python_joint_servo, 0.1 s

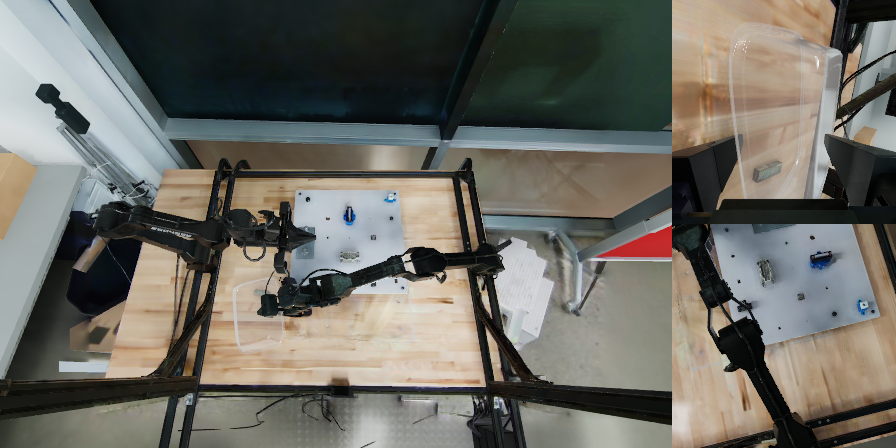R joints 14 153 129 -12 2 91, 678 166 53, 79 17 -59, 58 13 80, 78. Camera 470 319 1041, 1 -42 -91, -100 -2 -1
arm.servo_j([0.246, 2.674, 2.253, -0.211, 0.033, 1.588])
arm.gripper.move(0.078)

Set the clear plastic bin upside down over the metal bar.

arm.servo_j([0.252, 2.601, 2.135, -0.205, 0.037, 1.588])
arm.gripper.move(0.080)
